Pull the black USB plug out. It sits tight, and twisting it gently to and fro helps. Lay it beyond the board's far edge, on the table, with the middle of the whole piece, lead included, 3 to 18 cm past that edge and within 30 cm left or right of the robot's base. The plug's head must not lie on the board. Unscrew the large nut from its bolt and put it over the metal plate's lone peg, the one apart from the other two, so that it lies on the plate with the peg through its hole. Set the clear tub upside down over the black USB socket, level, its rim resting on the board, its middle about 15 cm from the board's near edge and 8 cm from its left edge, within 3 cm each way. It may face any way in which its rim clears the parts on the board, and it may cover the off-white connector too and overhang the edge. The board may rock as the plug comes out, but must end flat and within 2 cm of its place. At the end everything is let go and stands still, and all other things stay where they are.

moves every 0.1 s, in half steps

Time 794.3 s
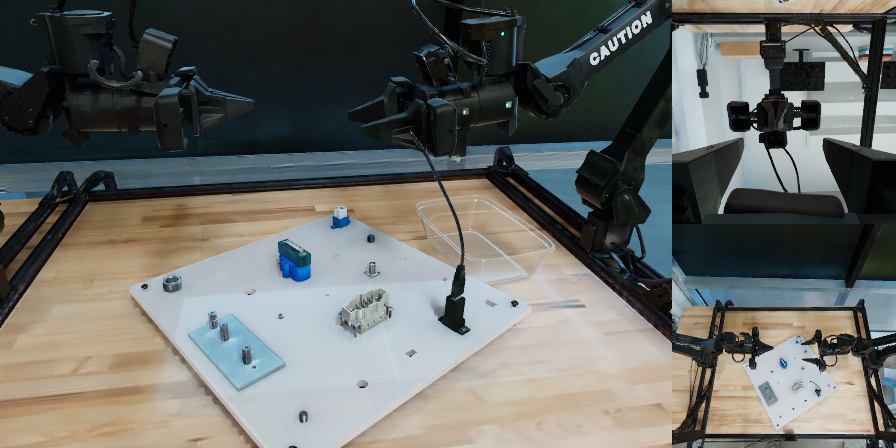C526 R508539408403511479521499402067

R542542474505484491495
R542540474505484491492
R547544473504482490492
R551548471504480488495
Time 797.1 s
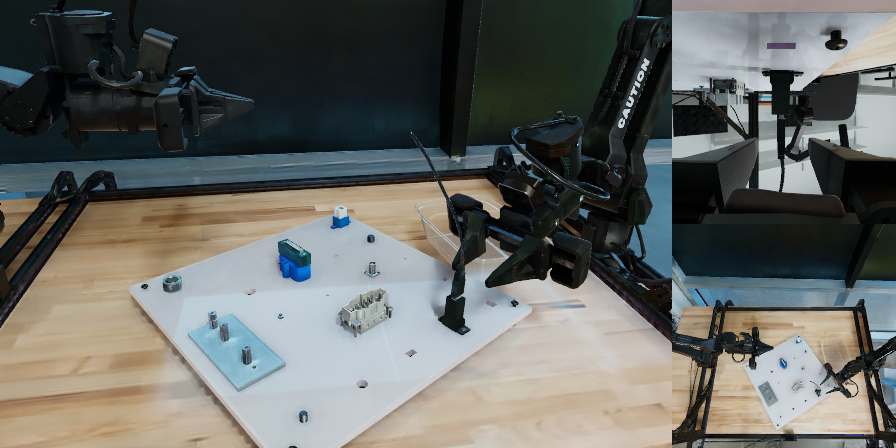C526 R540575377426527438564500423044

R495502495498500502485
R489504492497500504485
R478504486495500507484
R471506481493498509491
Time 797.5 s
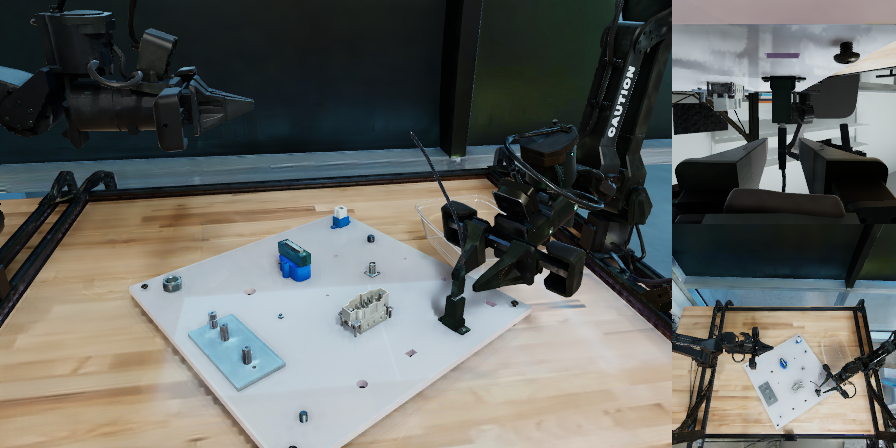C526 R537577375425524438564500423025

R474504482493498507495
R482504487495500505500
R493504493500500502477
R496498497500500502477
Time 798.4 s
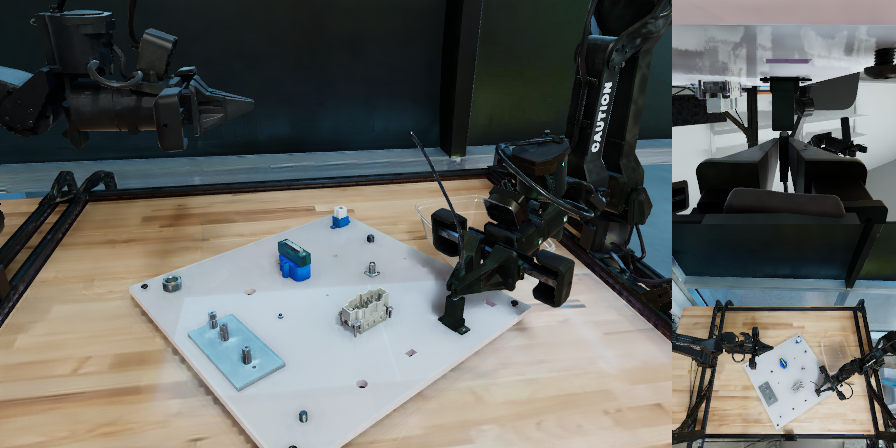C526 R534577373425520437564500423007

R500496498500480500493
R500494500500496500493
R500494502500514500493
R498492502500524500493
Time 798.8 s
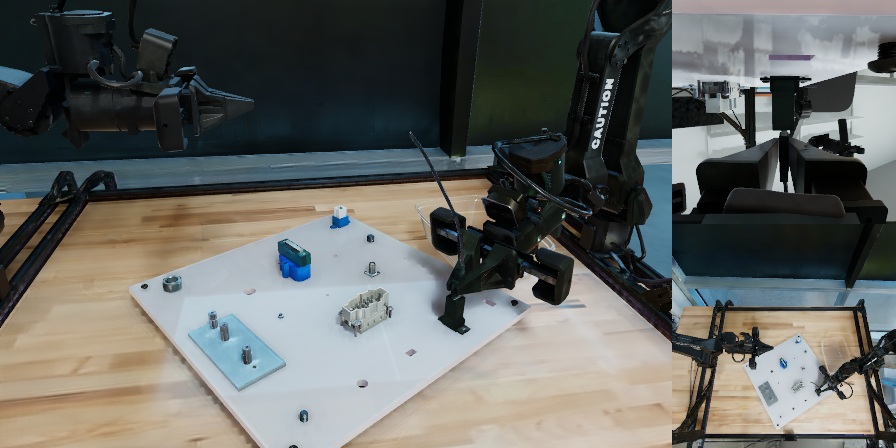C526 R534577373425522437564500423007

R498490500498524500493
R498490500500506502493
R500488498500486502493
R500488498500474502493
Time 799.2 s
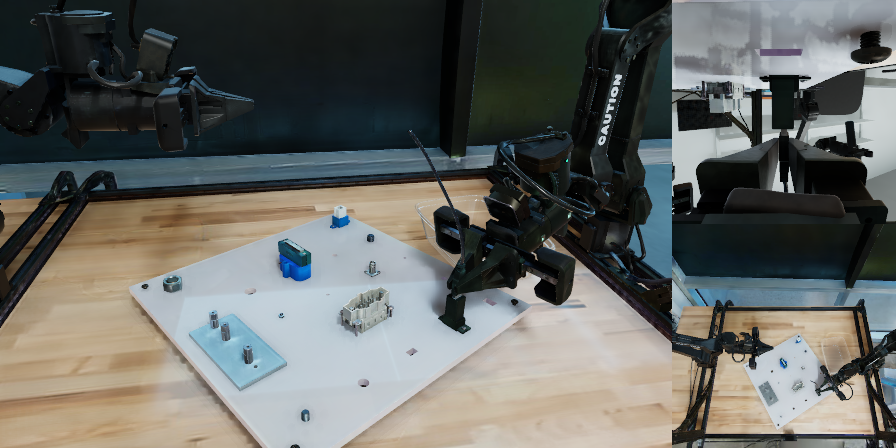C526 R535577373425523438564499423007

R498486498497474504493
R499486496497494504493
R496484497497516504493
R496484497497526504493
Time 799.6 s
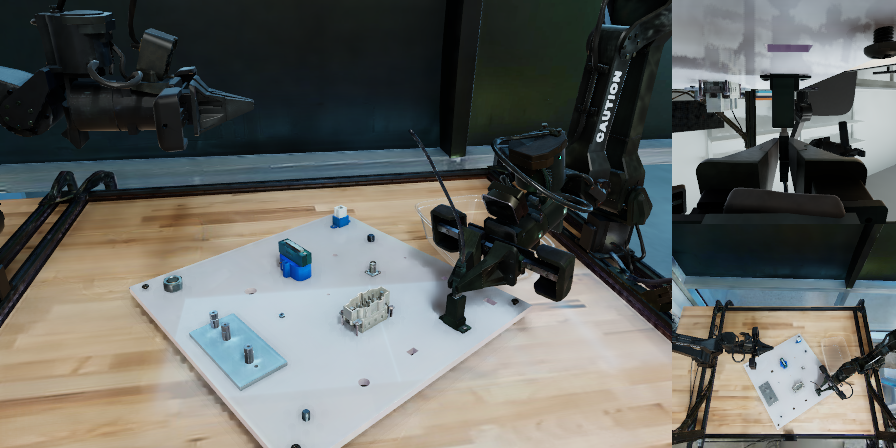C526 R535577373425524438564499423007

R496482501497524504493
R496482499497504504493
R498482498497486504493
R498476498497486504493
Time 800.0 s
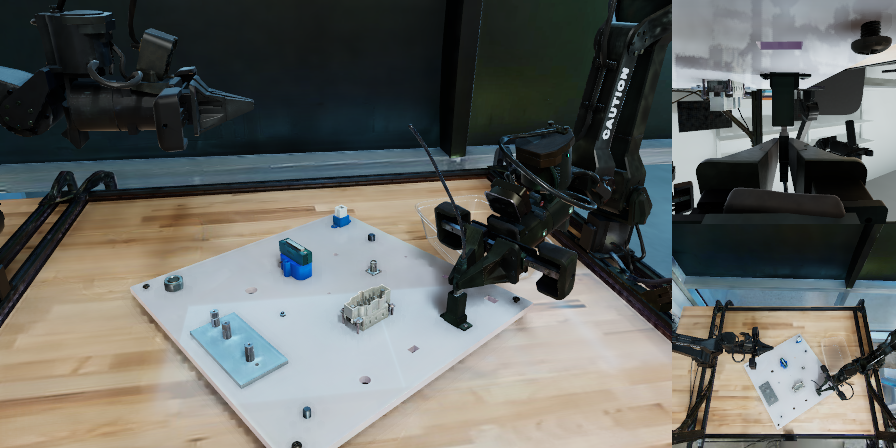C526 R535575374425524439563499422007

R496466497499494504493
R499472496
R497482495
R497486495
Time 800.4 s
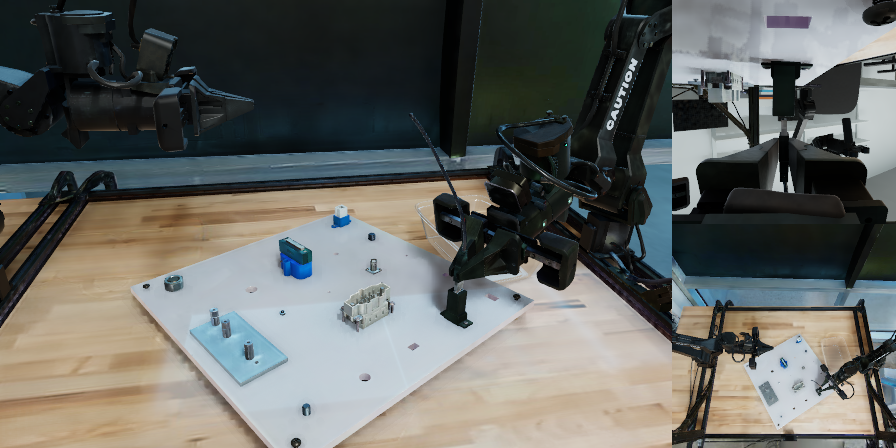C526 R534571373425522438564499423007

R497486495
R500498500
hold
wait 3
R487498492503502496507
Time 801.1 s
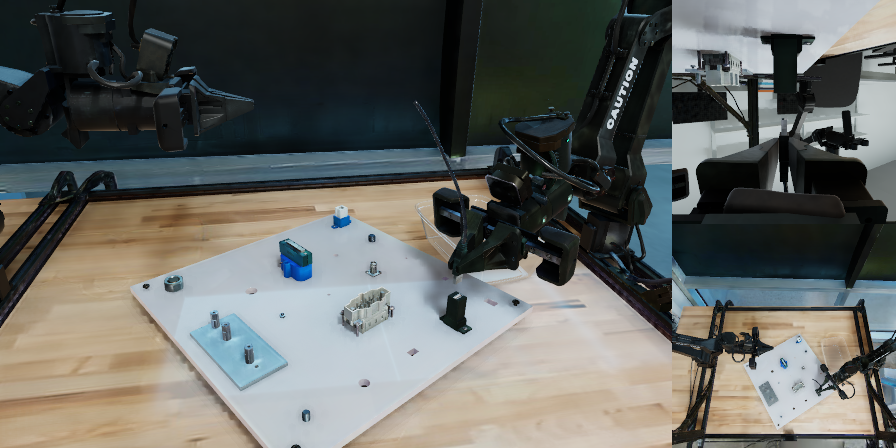C526 R534570373425521437564500423007

R474498486505504493500
R453498477510506489500
R438498472512510488500
R441498473512510488500
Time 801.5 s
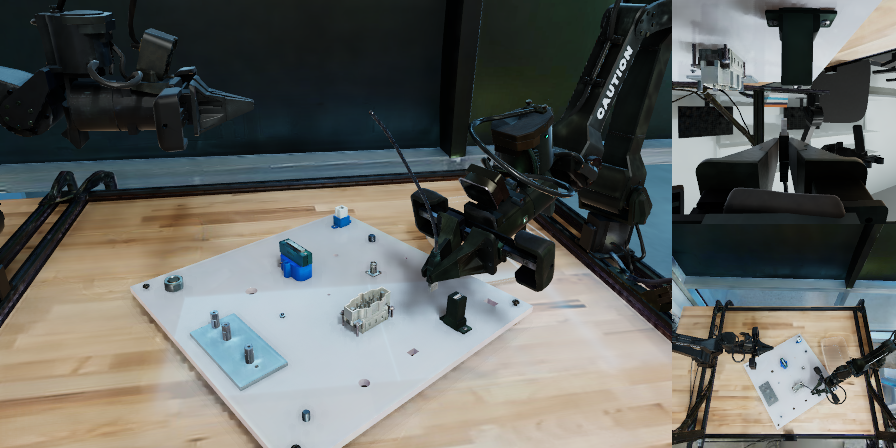C526 R524570368424531443560501420008

R443498473512508488500
R438500470514508486500
R434500468514510486500
R434504470514510486500
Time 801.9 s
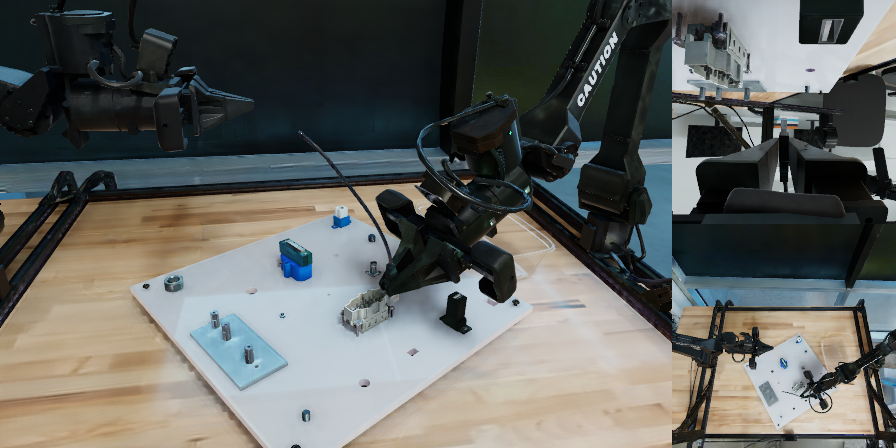C526 R512571362424543451556503417008

R434510470512510486500
R436512468512508486500
R436518468512508488500
R438522470512508490500
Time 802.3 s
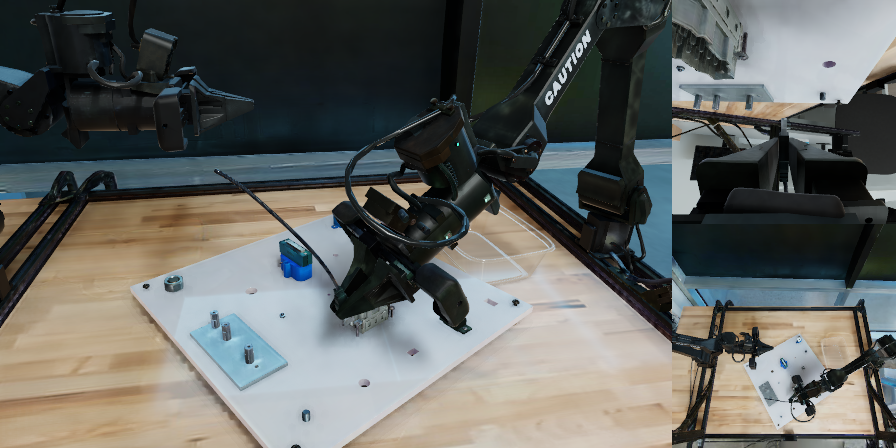C526 R501574357426553458552505415008

R440524470510508489500
R462514482505504493500
R468510485505504495500
R468514483507504493500
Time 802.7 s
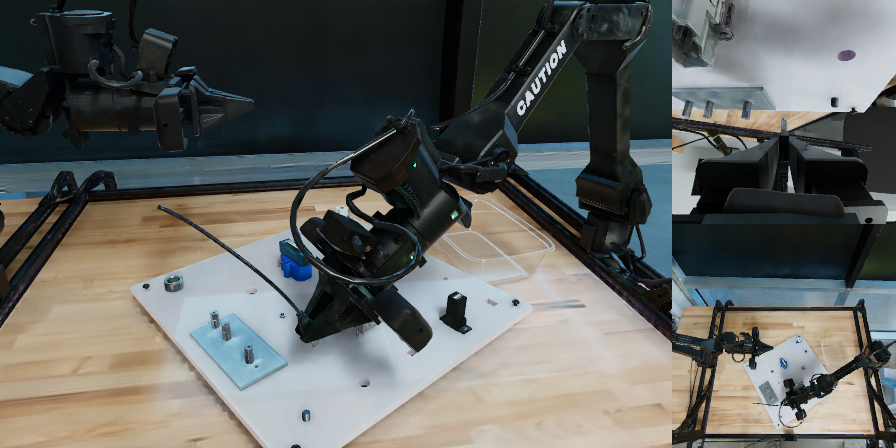C526 R491578352428560465549507413008

R464512482507506493500
R472510486505504495500
R478508488
R483506493502502498500
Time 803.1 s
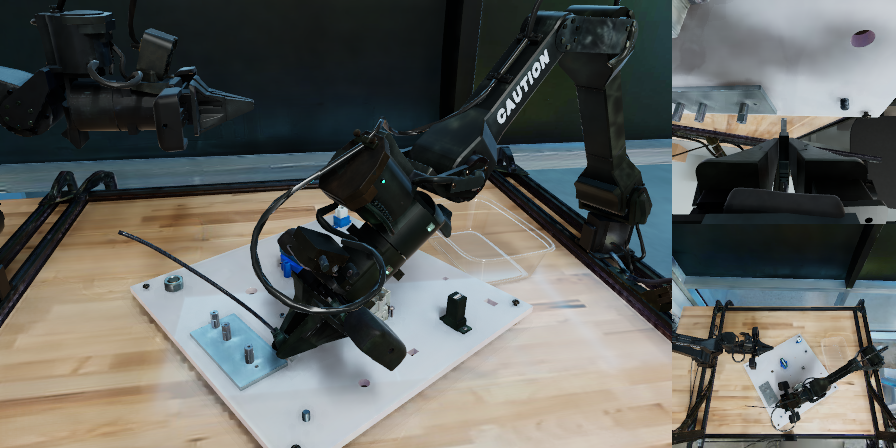C526 R486581349430564469547509412008

R487504492503502496500
R489502494
R489504494502502498500
R489504494
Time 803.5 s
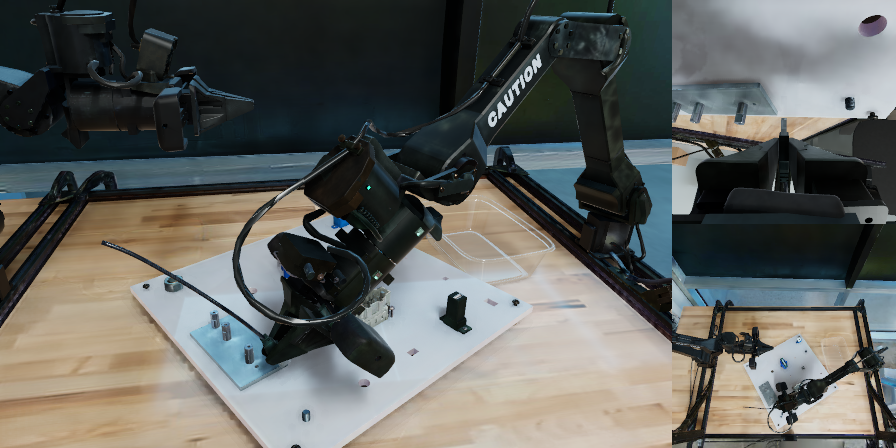C526 R484581348430565470546509412008

R489504494502502498500
R491504495
R492502497
R496500499
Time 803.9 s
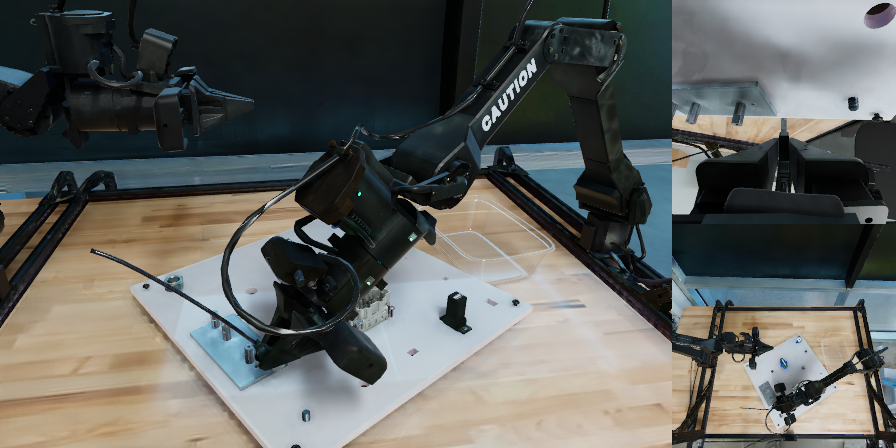C526 R482582347431566472546510412008

hold
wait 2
R487504494500500500509
R474510488
R470518487
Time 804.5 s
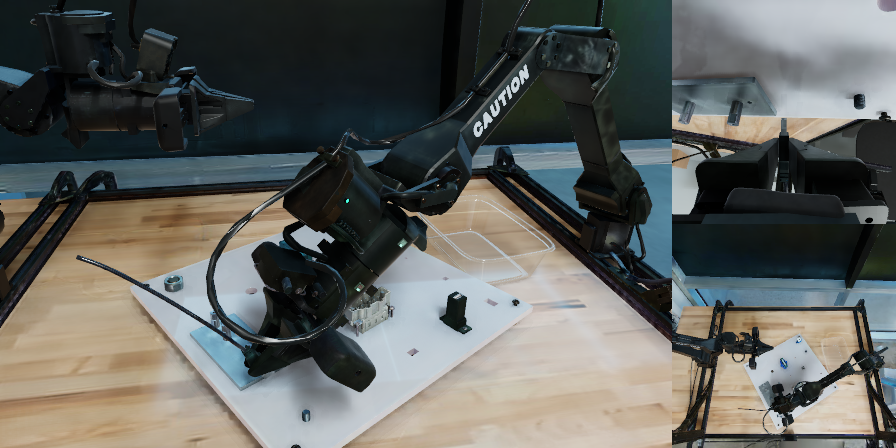C526 R479584346431566472545510411008

R472522488
R473518490
R473514490
R473512490
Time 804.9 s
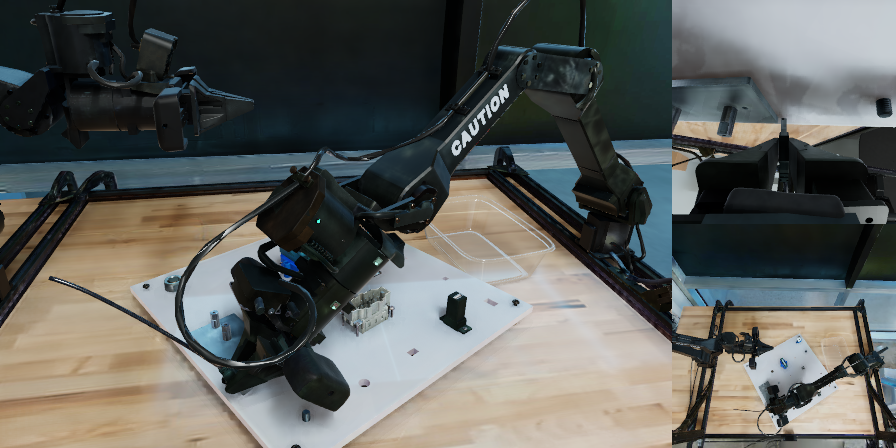C526 R473587344430566472545510411008

R477518490
R475518490
R475522490
R472520488
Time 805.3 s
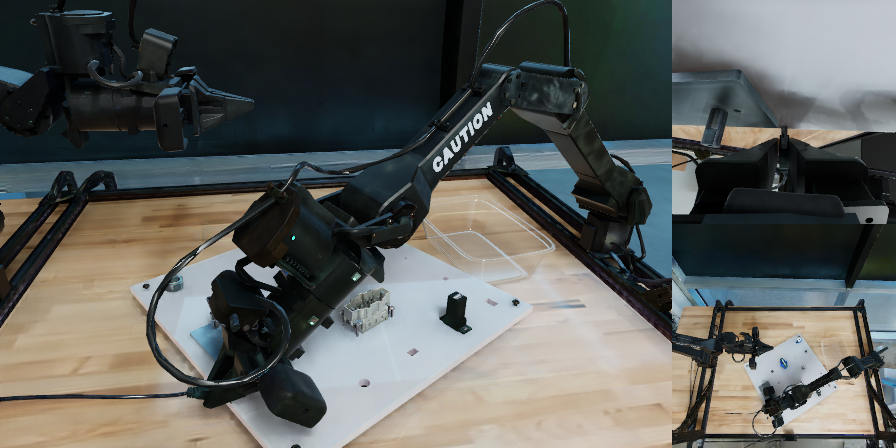C526 R468590342430566472545510411008

R468516487
R479508493
R483506491
R479506491
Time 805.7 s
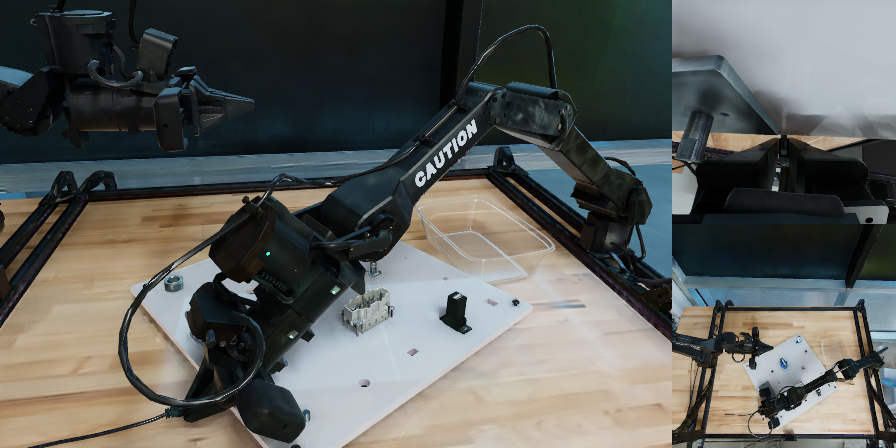C526 R464593340431567472545510411008

R479506493
R484506496
R490502496
R492502497
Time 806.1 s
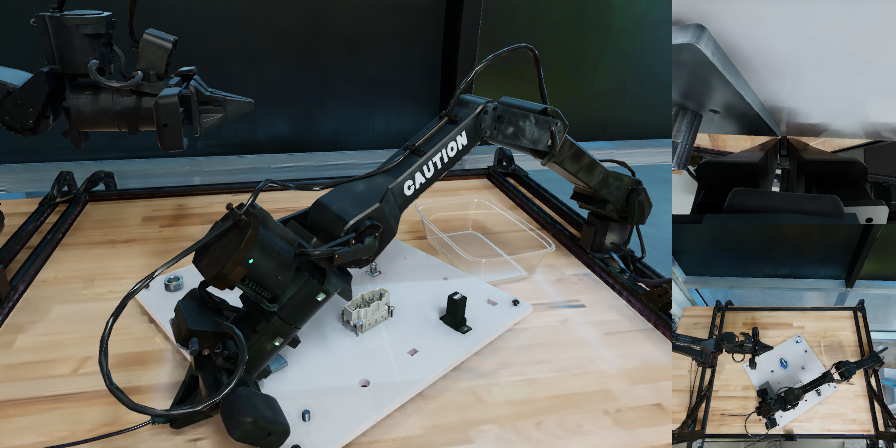C526 R461593339431567472545510411008

R490506496
R491508495
R490508496
R494506497
